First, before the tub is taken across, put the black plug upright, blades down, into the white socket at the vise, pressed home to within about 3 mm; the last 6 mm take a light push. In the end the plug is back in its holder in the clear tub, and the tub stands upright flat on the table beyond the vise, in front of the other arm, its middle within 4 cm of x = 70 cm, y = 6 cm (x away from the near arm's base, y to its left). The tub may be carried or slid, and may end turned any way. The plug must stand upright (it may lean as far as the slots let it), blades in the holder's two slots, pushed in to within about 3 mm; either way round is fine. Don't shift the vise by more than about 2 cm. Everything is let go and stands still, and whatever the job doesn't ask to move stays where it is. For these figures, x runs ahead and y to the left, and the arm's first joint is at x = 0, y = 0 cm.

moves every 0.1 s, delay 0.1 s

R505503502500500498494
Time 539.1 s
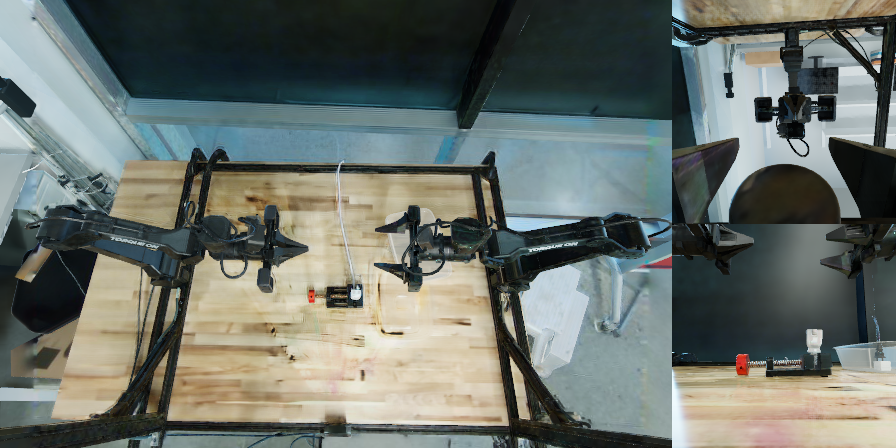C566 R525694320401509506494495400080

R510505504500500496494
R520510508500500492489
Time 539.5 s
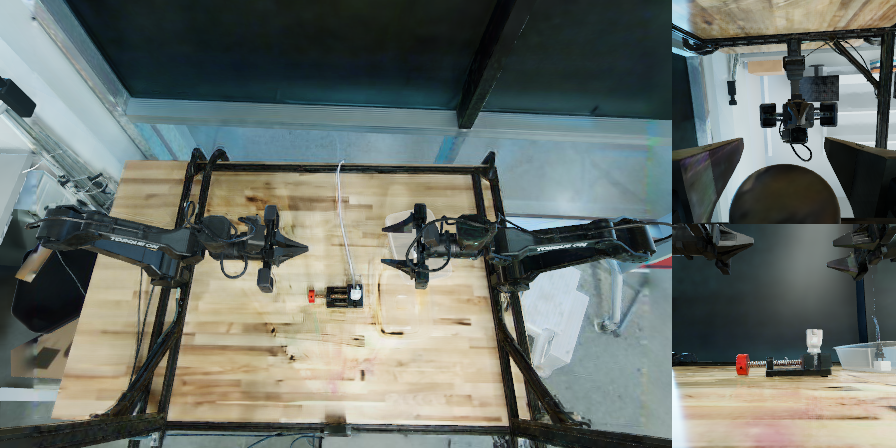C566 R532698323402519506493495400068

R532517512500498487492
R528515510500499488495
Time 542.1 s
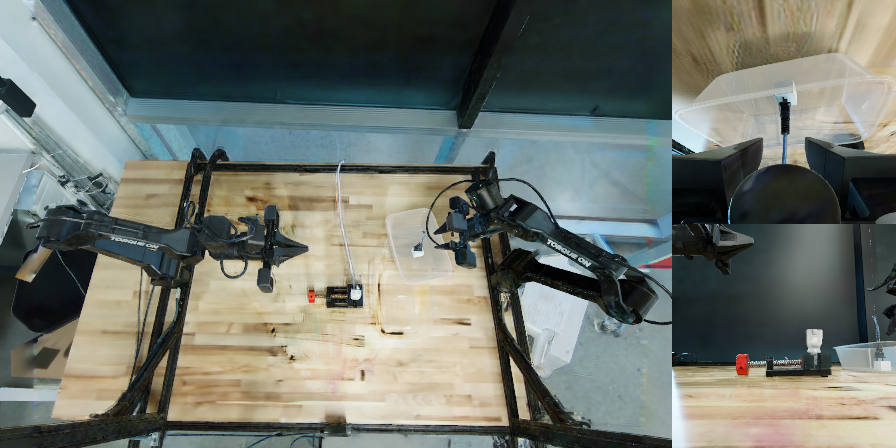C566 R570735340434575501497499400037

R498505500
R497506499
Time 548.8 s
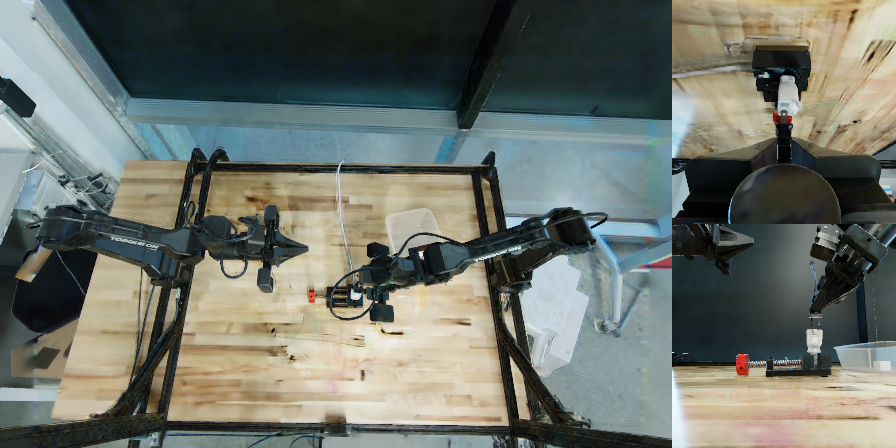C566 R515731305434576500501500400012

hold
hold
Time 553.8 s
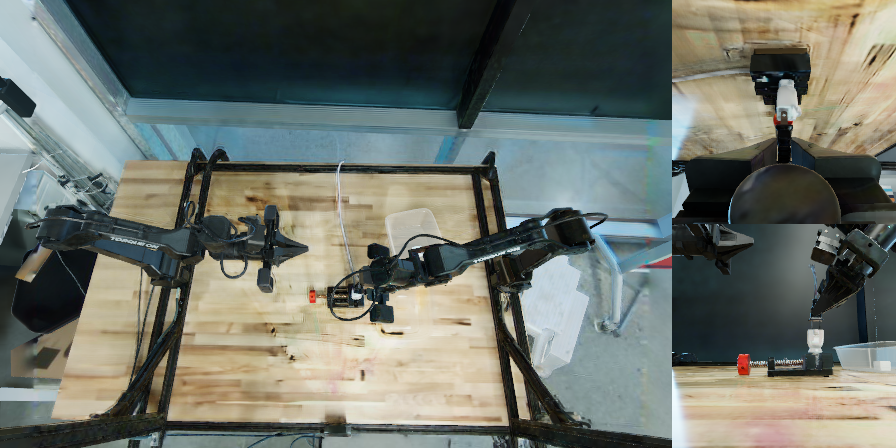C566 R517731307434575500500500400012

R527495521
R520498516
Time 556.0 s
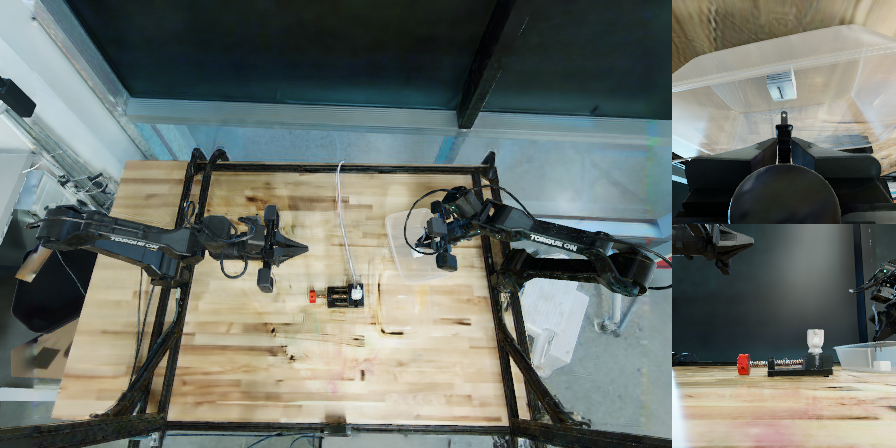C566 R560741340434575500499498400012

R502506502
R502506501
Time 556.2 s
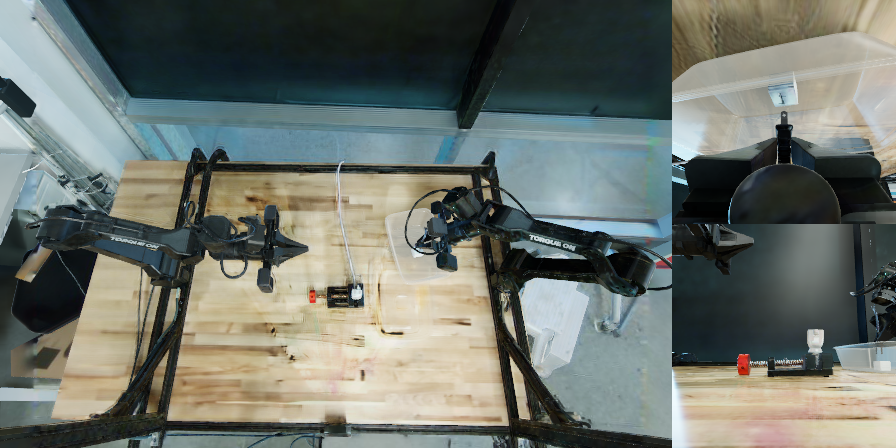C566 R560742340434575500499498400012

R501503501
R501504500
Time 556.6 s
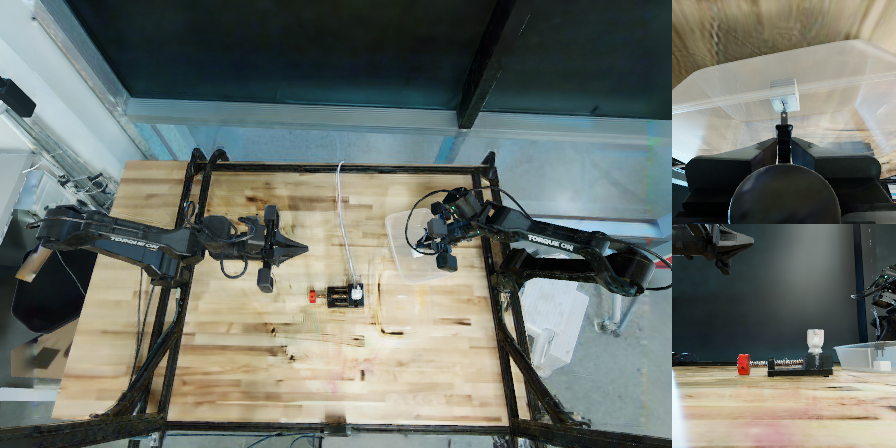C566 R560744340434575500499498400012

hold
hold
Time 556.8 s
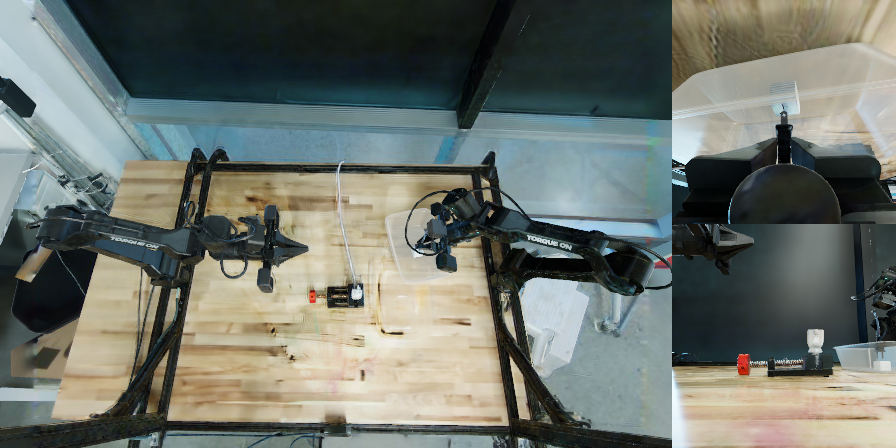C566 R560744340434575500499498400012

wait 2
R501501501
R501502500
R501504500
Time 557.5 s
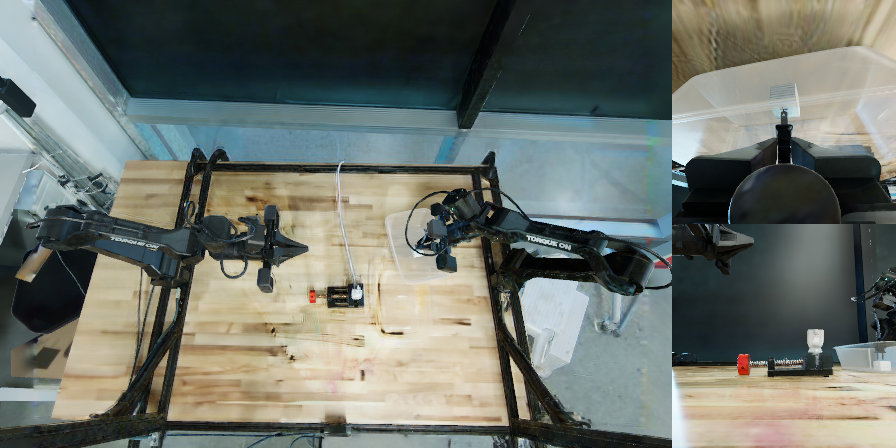C566 R561745340434575500499498400012

R501507499
R501505499
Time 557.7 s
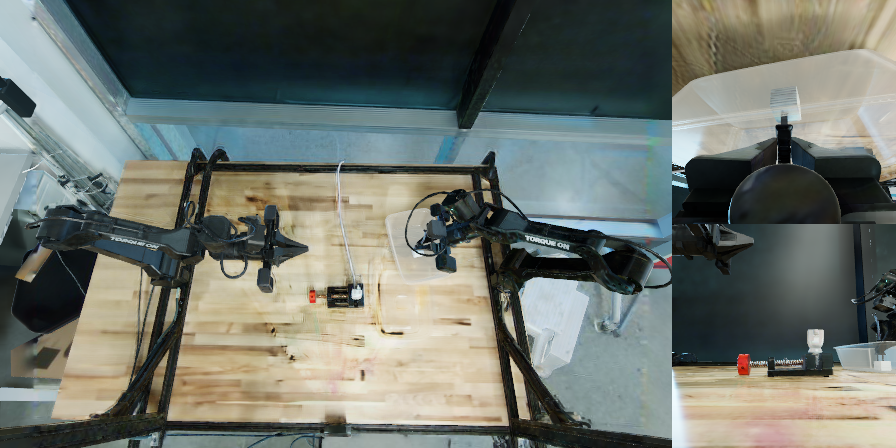C566 R561746340434575500499498400012

R500503500
R499503500
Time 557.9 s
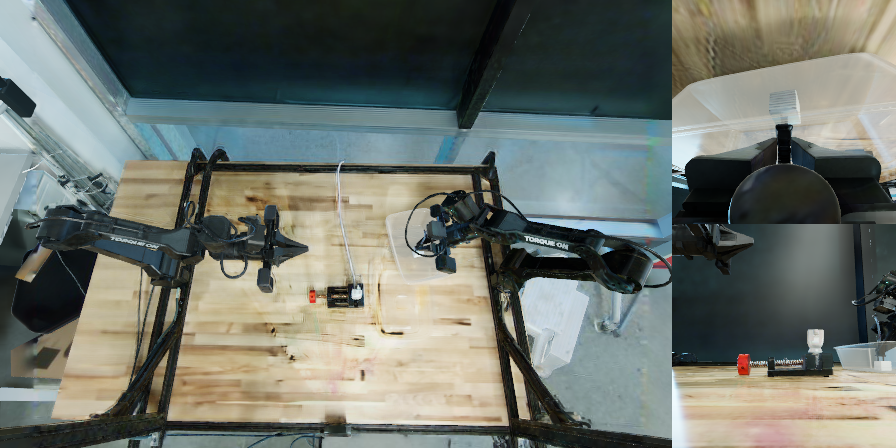C566 R561747340434575500499498400012

R500503500
hold
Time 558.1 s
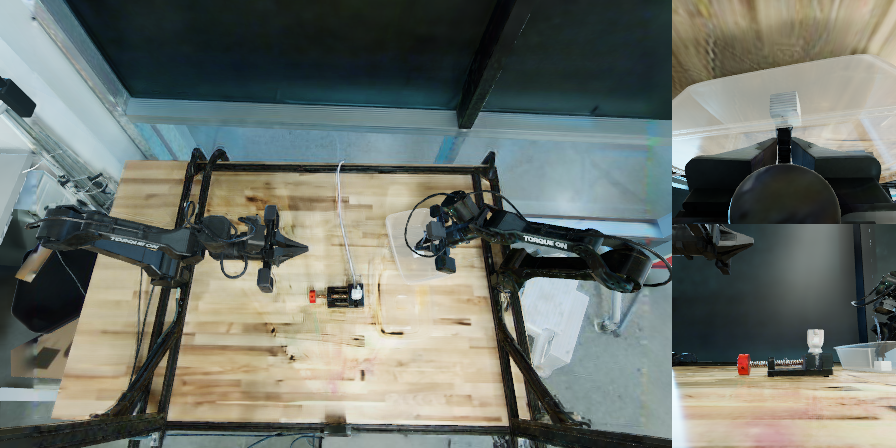C566 R561747340434575500499498400012

hold
hold
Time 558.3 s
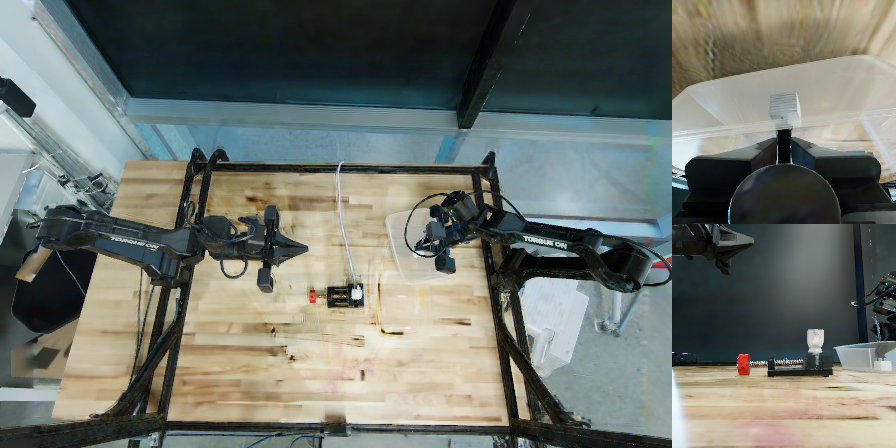C566 R561748340434575500499498400012

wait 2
R500500500500501500518
R500500500500501500518
R501501500500501500515
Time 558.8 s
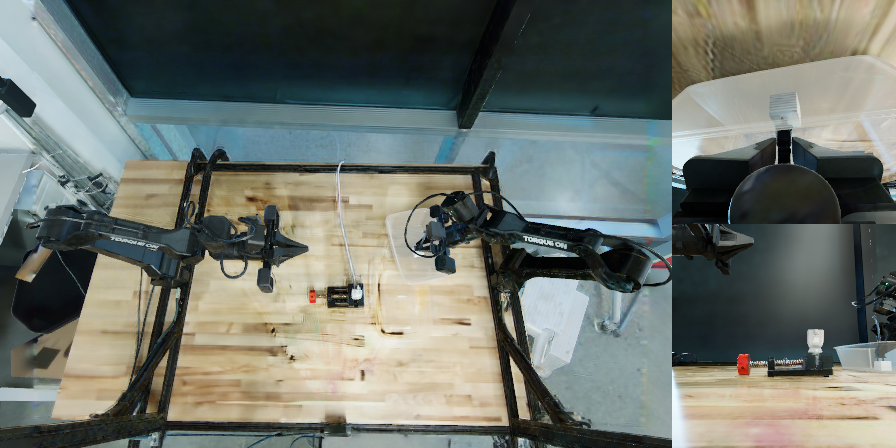C566 R561748340434575500499498400027

hold
hold
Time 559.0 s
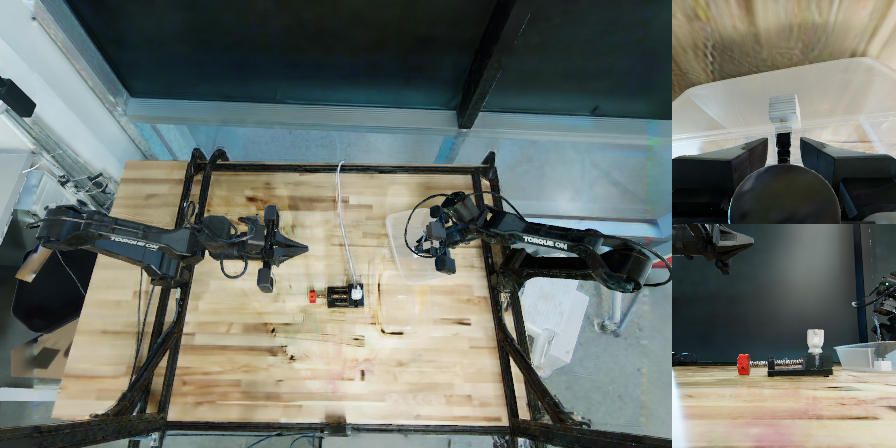C566 R561748340434575500498498400029

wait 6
R502497500
R505494500501499500500
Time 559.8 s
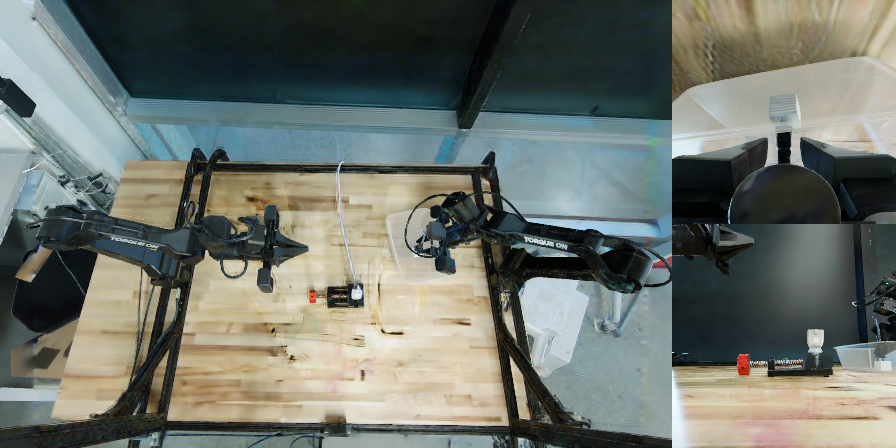C566 R561747340434575500498499400029

R510488500502498500500
R515484499503498500500
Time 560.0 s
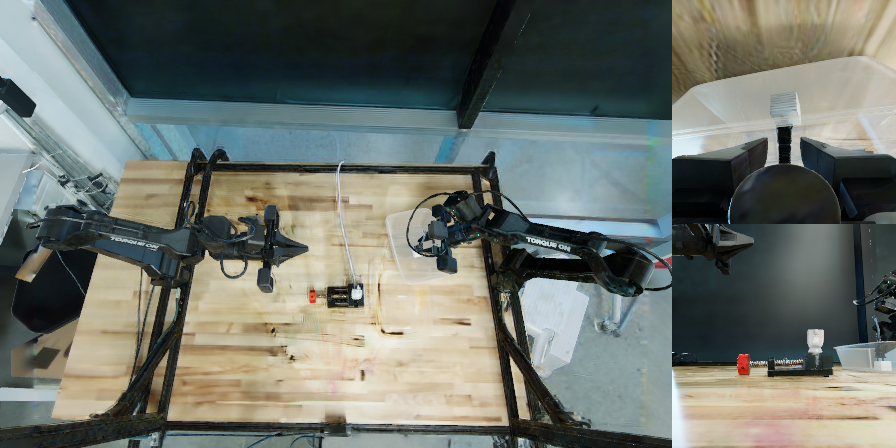C566 R563745340434575501499500400029

R517481494505498501500
R517481488508497501500
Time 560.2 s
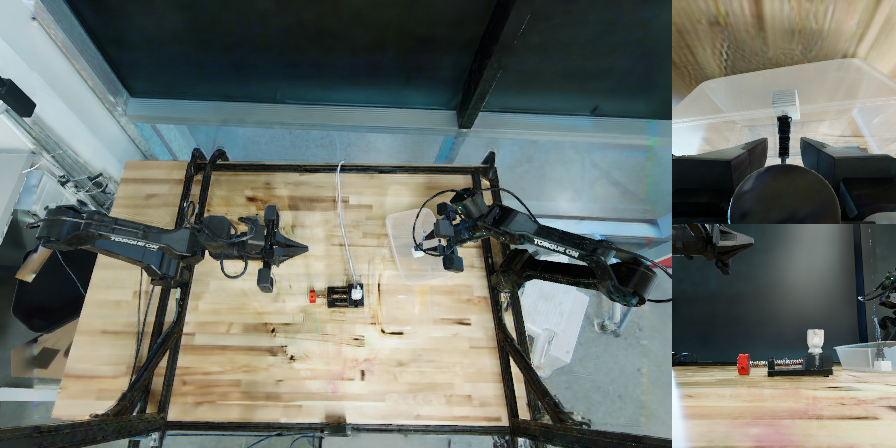C566 R566741340433574502500503400029

R513483478511495501500
R511486472513495501500
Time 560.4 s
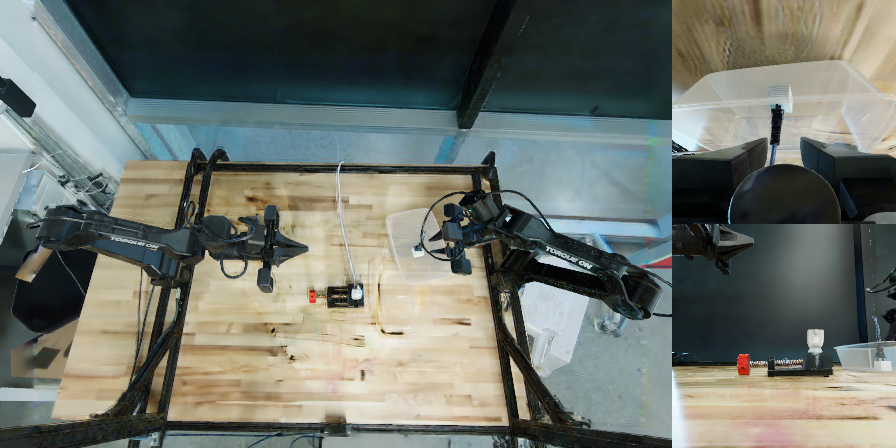C566 R569738335432574505505511401029

R508492468514494502500
R507497470514495502500
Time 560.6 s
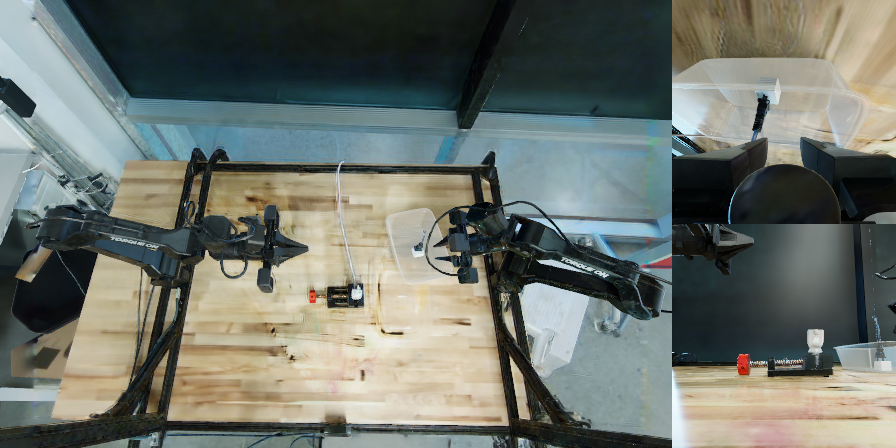C566 R571736329431572509508520402029

R504499481509496501500
R503502486508497501507
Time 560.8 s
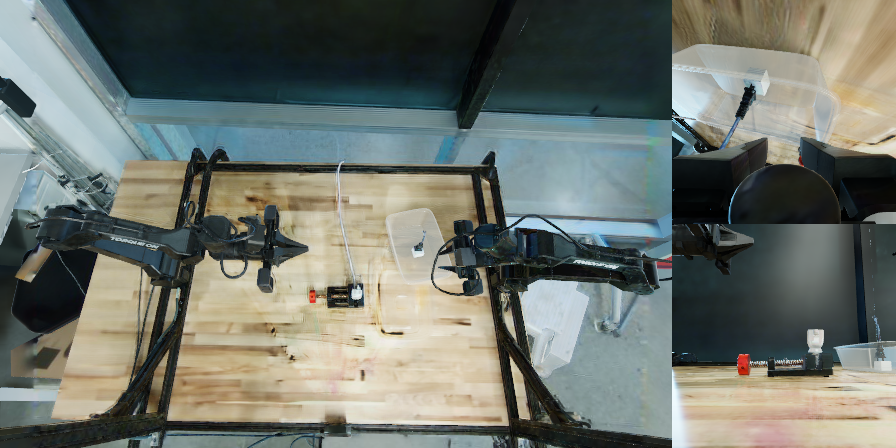C566 R571735325429569514509529405029

R502504485509496501507
R502505485510496501505
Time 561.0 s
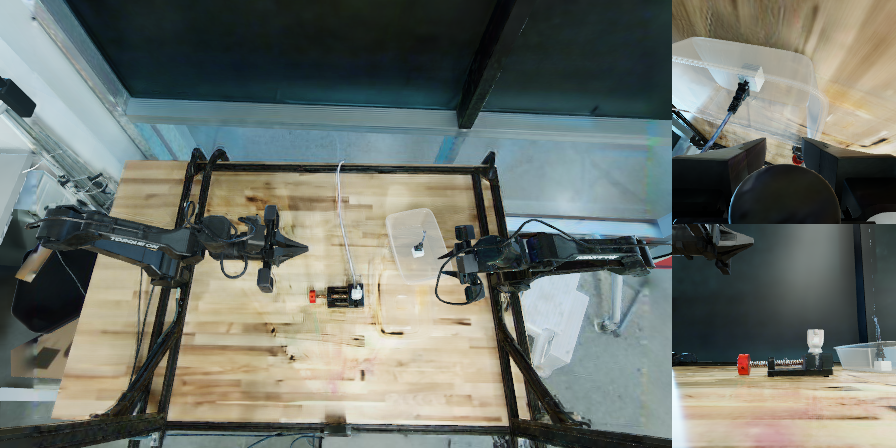C566 R572735321428568515514535407035

R501503492506499500500
R501504493506498500500
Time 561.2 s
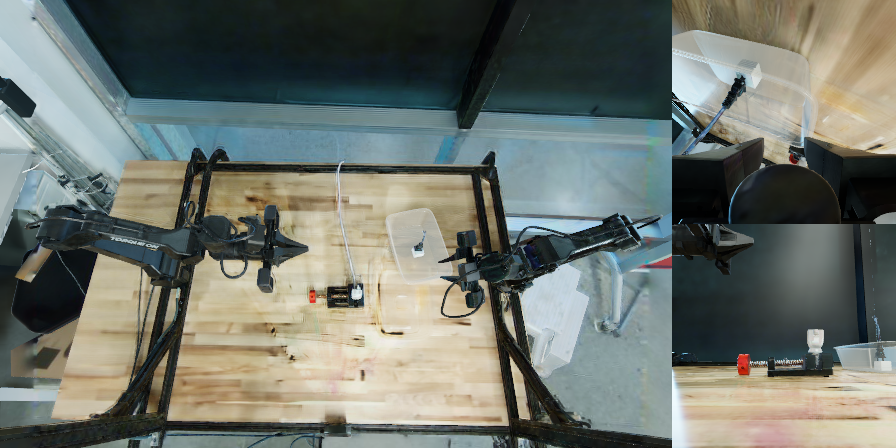C566 R572736319427567517514539409036

R501504494506498500500
R501505494505498500500
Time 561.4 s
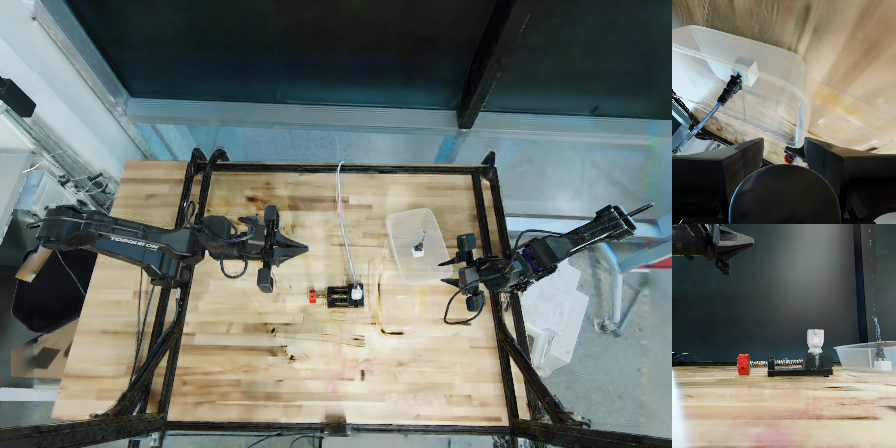C566 R572737318427566518516543411036

R501504496504499500500
R501504495504498500500
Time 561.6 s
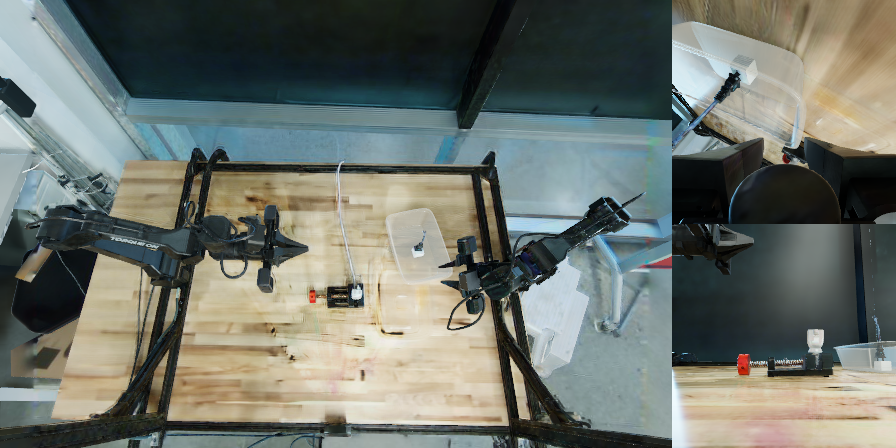C566 R572738317427565519517545412036

R501503495504498501500
R501503495504499501500
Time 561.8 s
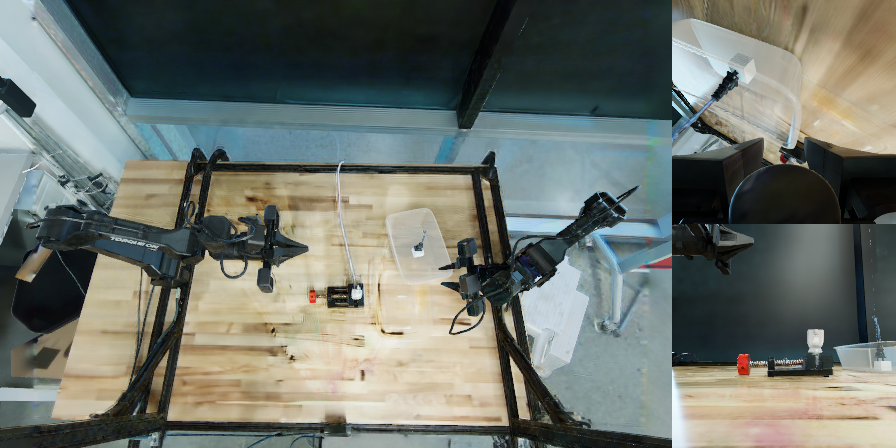C566 R572738315426564520518548414036

R501502497
hold
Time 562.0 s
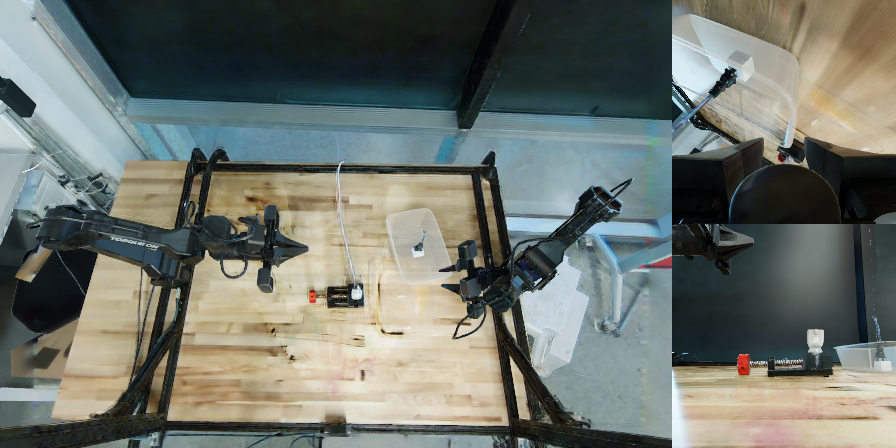C566 R572738315425563521518549415036

hold
hold
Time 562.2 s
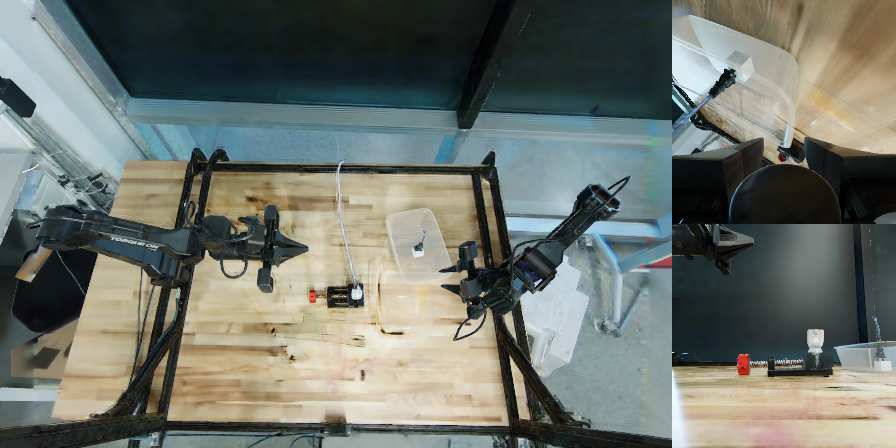C566 R572738315426563521518549415036

hold
R498503500
R496504501
R493508502
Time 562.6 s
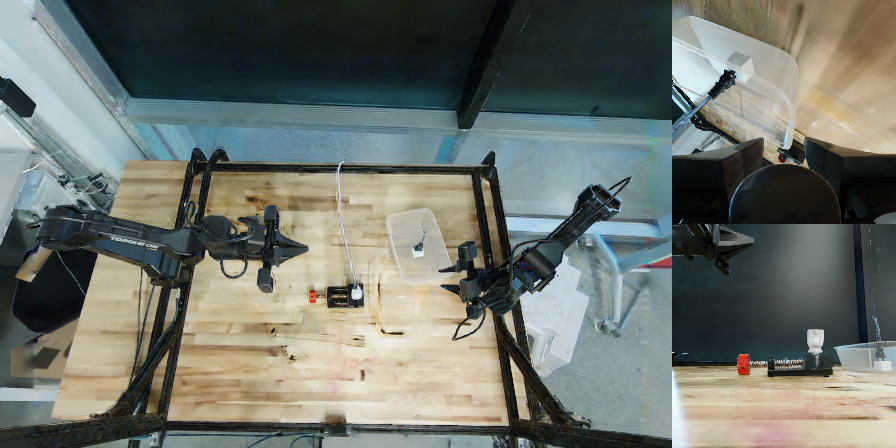C566 R572739315426563521518549415036

R490510502
R489512502
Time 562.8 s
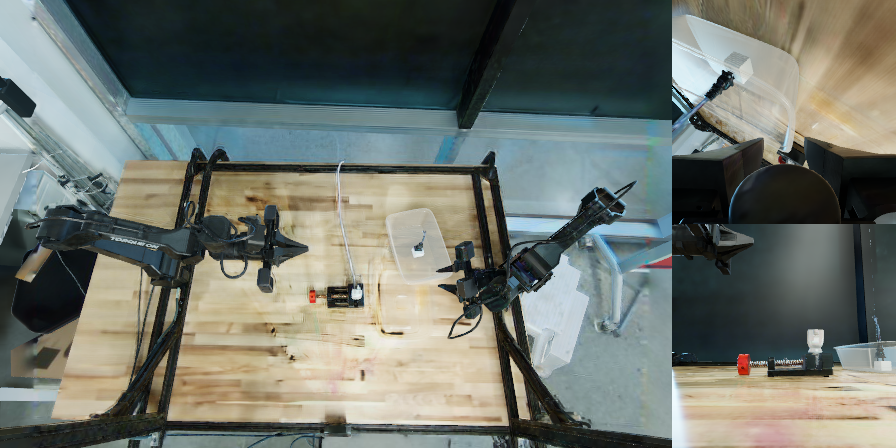C566 R570741315426564521518549415036

R491510502
R493507502
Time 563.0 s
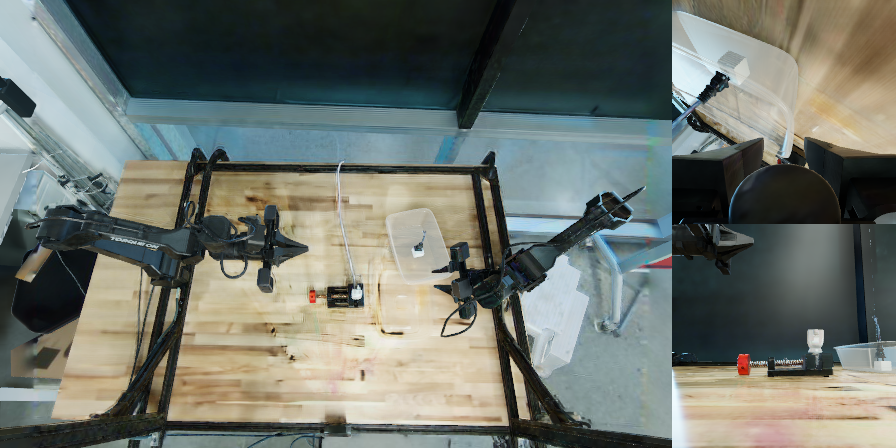C566 R568743316426563521518550415036

R495505502
R496505501
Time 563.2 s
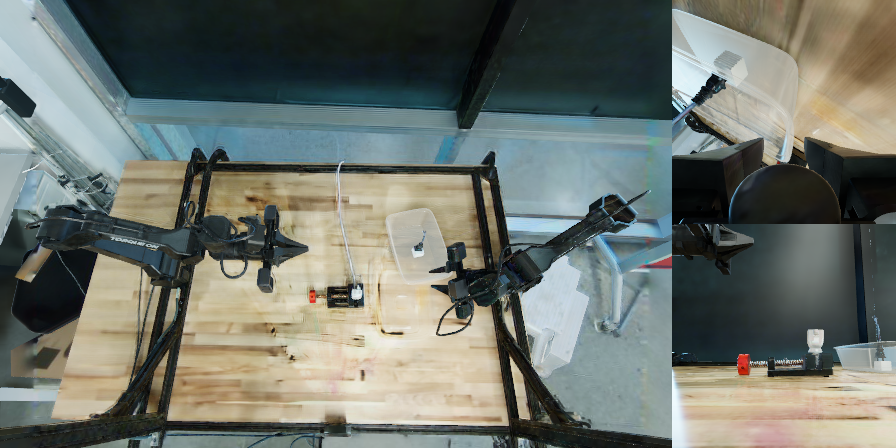C566 R567744316426564521518549415036

R496505501
R496505501
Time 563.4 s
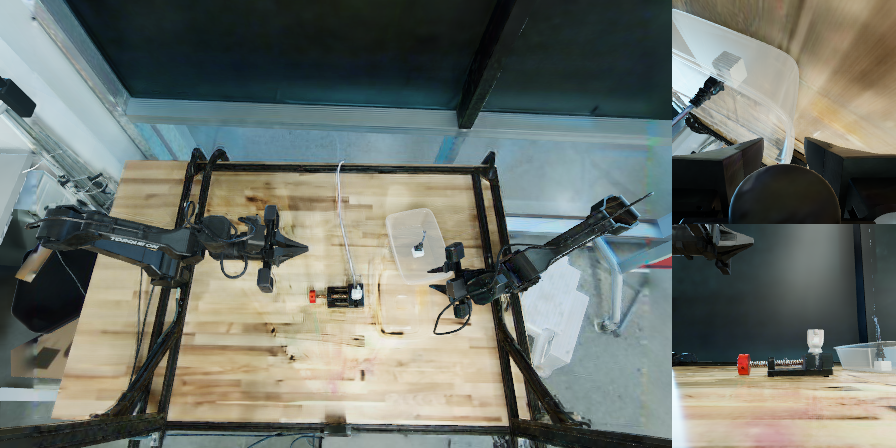C566 R566745316426564521518549415036

R496503502
R497503501
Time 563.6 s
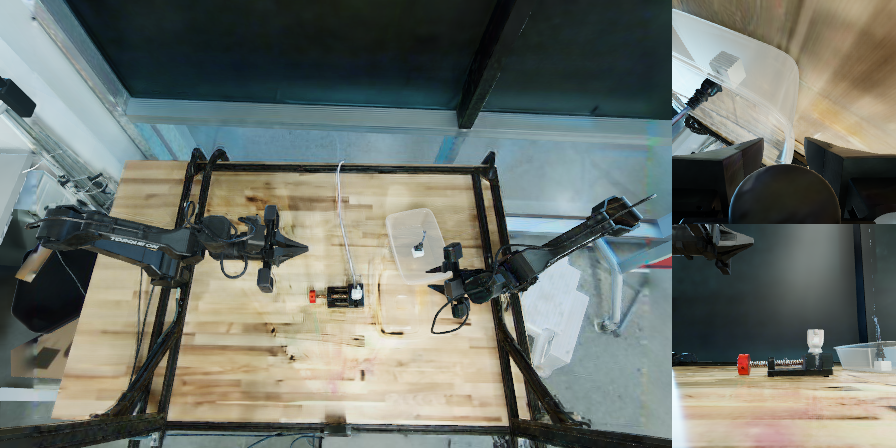C566 R565746317426564521518549415036

R498503500
R499502500501500499464
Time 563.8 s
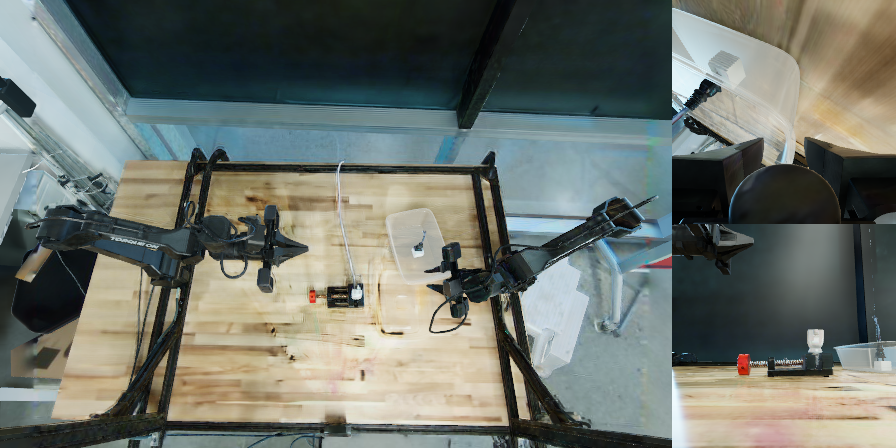C566 R564746317426564521518549415036

R499501500501500500464
R500500500500499500477
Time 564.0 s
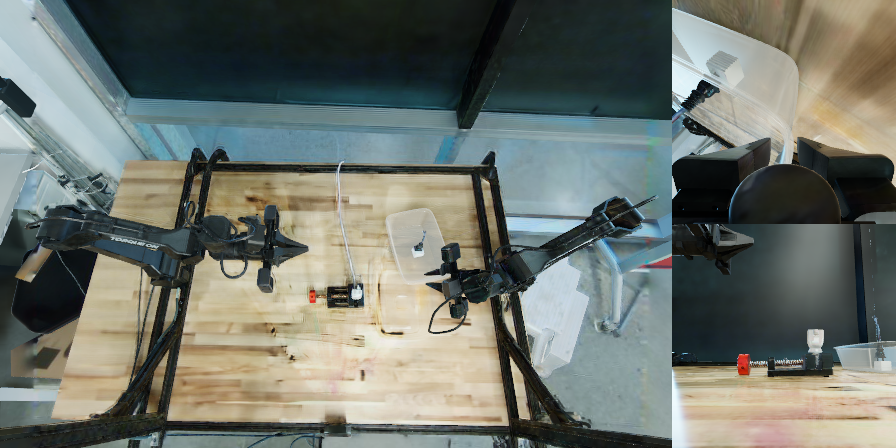C566 R564747317426564522518550415005

hold
hold
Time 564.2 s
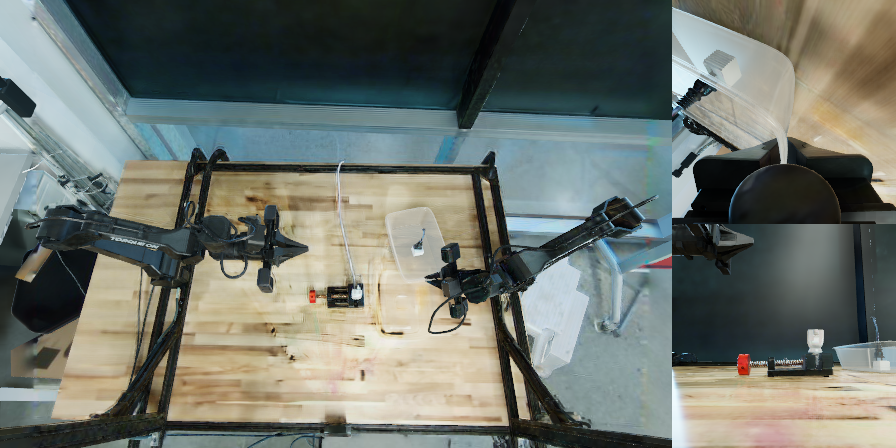C566 R564747317427564522519551416005

hold
hold
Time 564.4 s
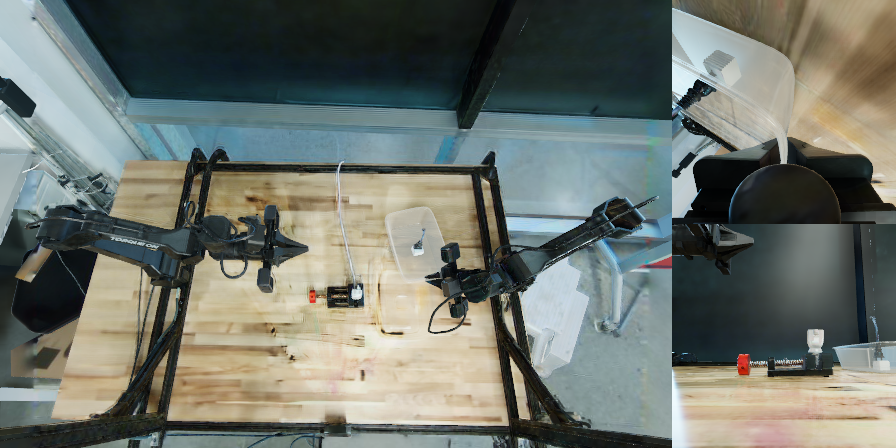C566 R564747317427564522519550416005

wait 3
R500497500
R500495500
R499490500
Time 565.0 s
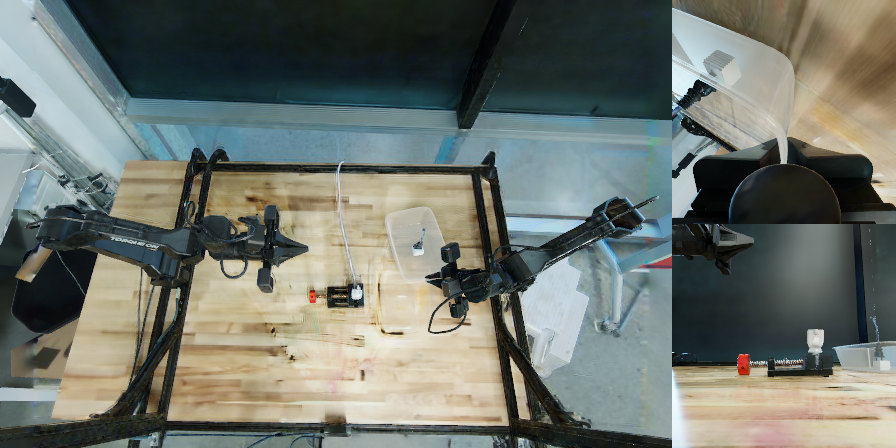C566 R565747317427565522520550416005

R498485500
R496479498
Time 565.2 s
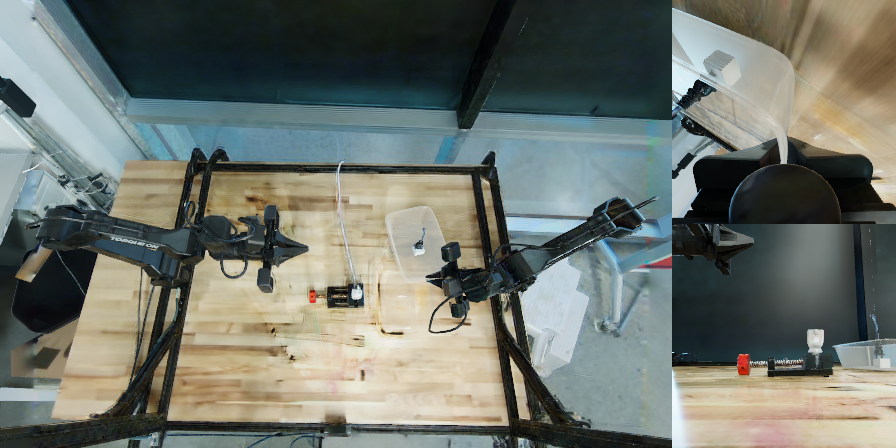C566 R564744317427565521520550416005

R494476497
R491477496
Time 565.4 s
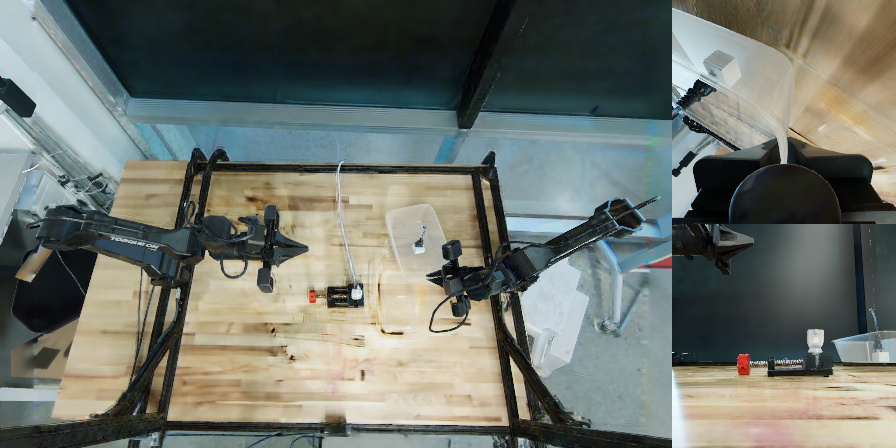C566 R563739316426564521519550415005

R490480496
R492486497
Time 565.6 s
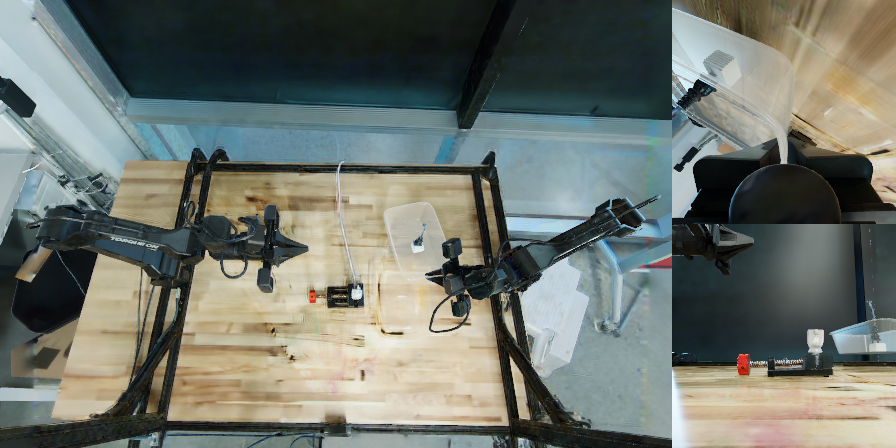C566 R561735315427564521519550415005

R494489497
R497495499
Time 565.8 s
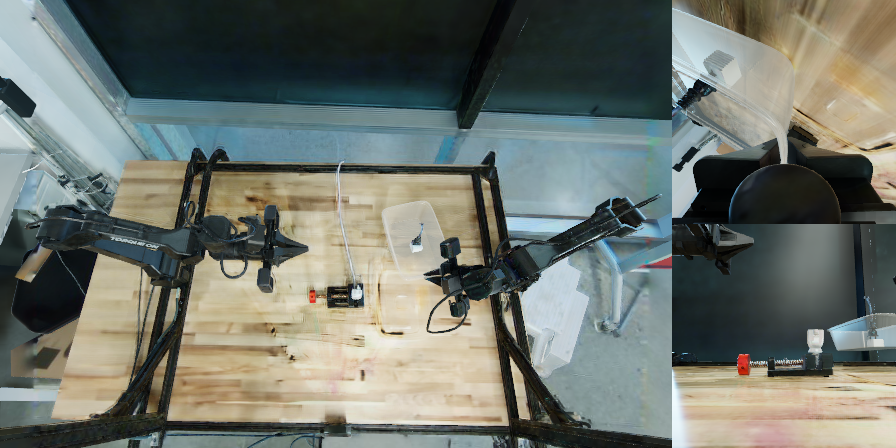C566 R560733315427565521520550416005

R499498499
hold
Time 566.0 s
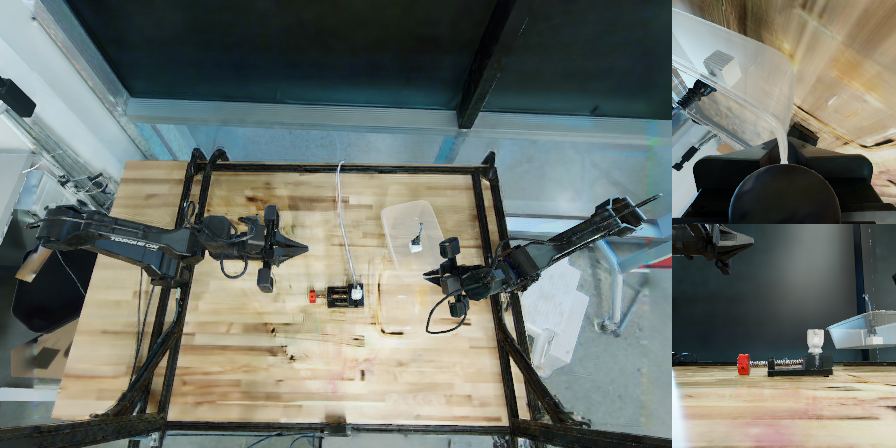C566 R560733315427565521520550416005

hold
hold
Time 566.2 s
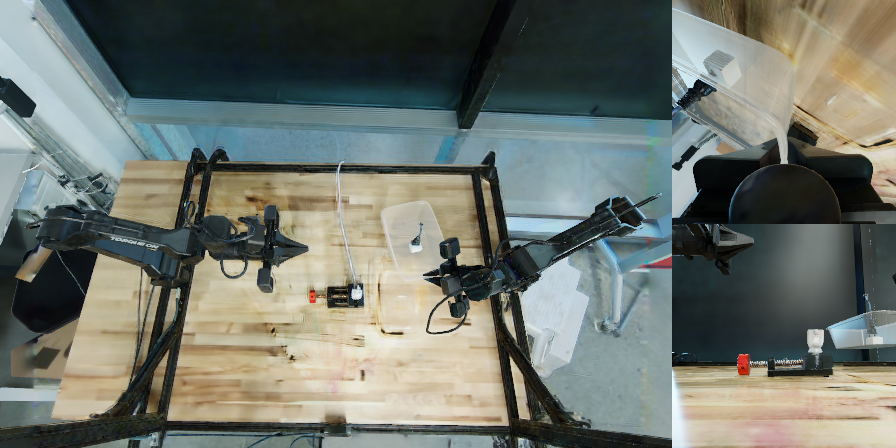C566 R560733314427565521520550416005

hold
R495496498
R491491496
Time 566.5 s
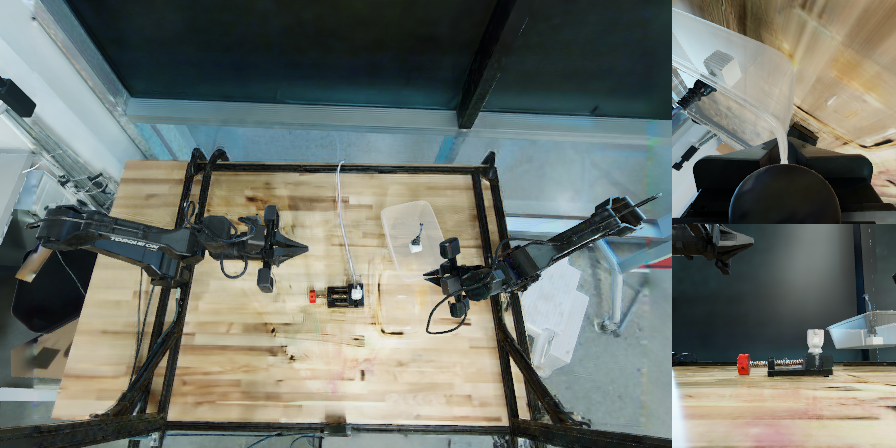C566 R560733314427565522520550416005

R481483491
R473479487
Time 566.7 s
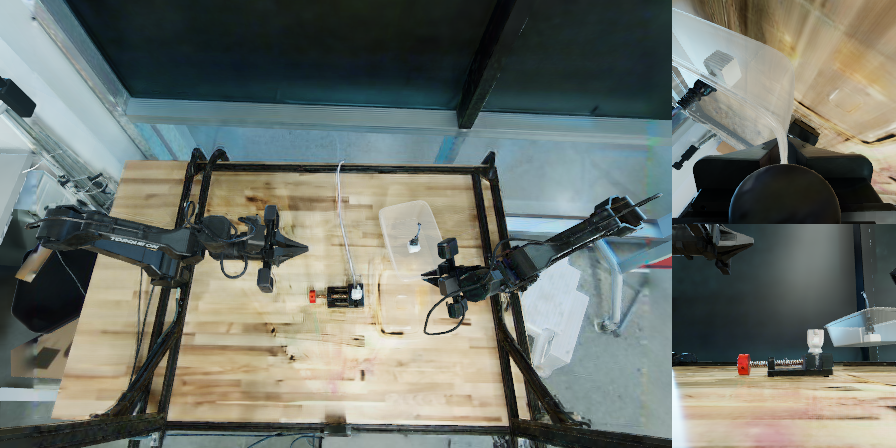C566 R557730313428565522520550416005

R469480484
R468485484
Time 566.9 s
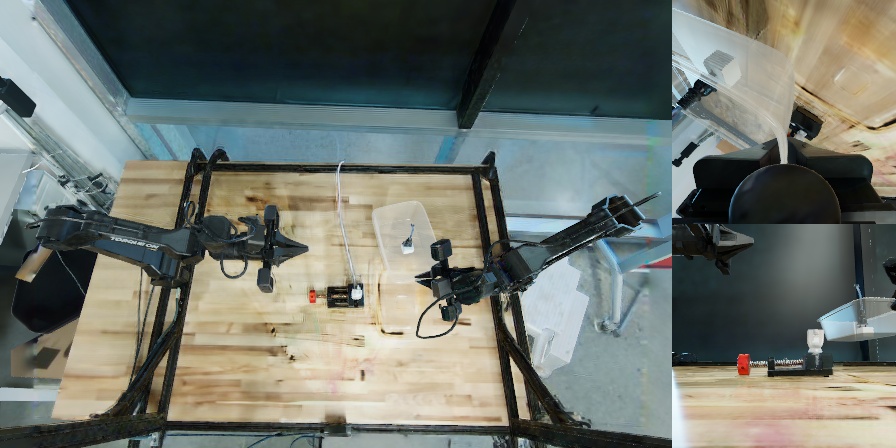C566 R550726310427565522520550416005

R469488484
R468492483
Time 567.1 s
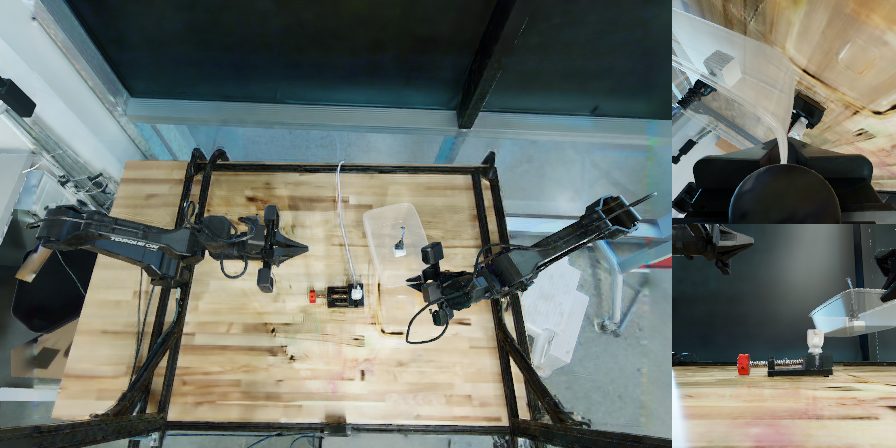C566 R544724307427565522520550416005

R468495483
R467496483
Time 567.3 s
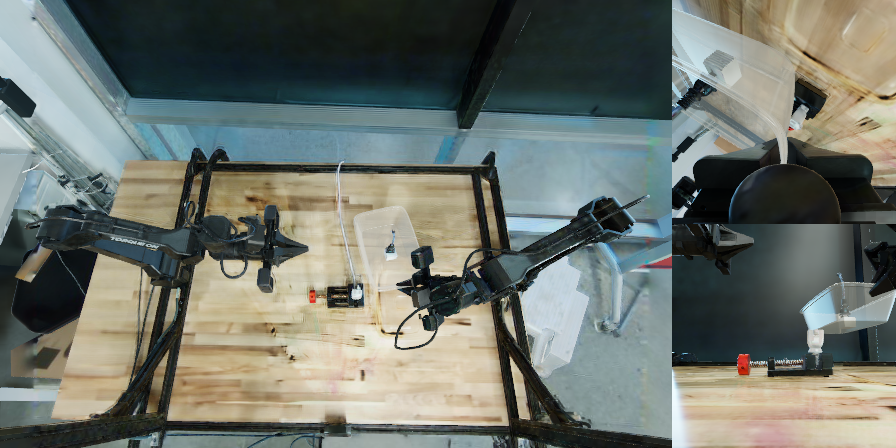C566 R537723304427565522520550416005

R480497490
R479499490
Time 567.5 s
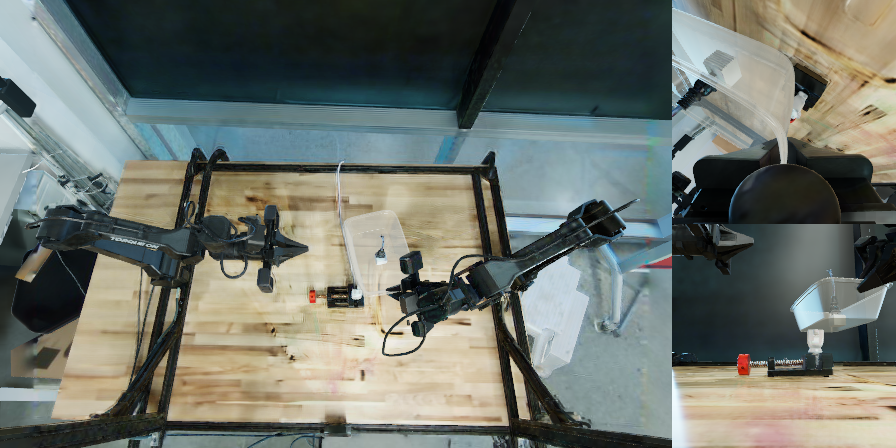C566 R532722301427565522520550416005

R473500486500498500496
R466498482
